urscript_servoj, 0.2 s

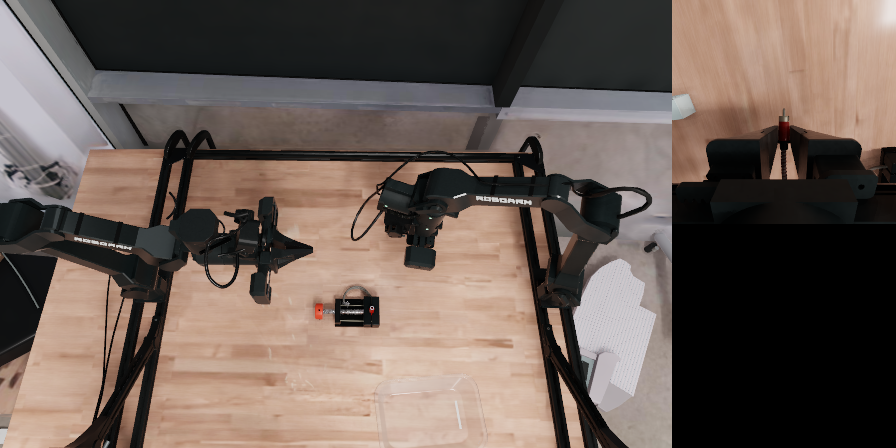R joints -17 102 74 -60 4 -10, 311 -108 84, 2 -8 -100, 13 99 -7, 11. Camera 484 321 1057, 1 -43 -90, -100 -2 0
servoj([-0.3019, 1.7872, 1.2967, -1.0414, 0.0621, -0.1710])
rq_move(221)

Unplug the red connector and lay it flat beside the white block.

servoj([-0.3995, 1.9856, 1.4795, -1.2571, 0.0954, -0.3465])
rq_move(255)
